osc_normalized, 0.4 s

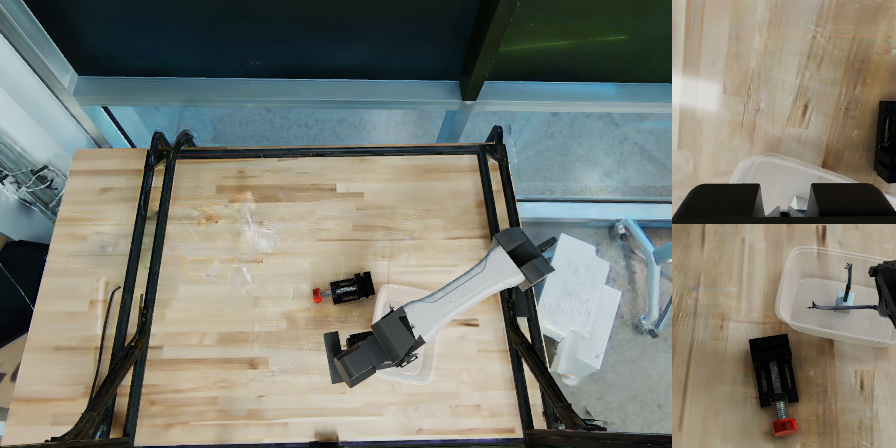R 335 183 95, 16 -6 -99, 18 -98 8, 5. Camera 446 319 1074, -1 -40 -92, -100 1 0

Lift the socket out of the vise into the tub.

[-0.014, -0.006, -0.113, -0.006, 0.004, 0.000, 1.00]
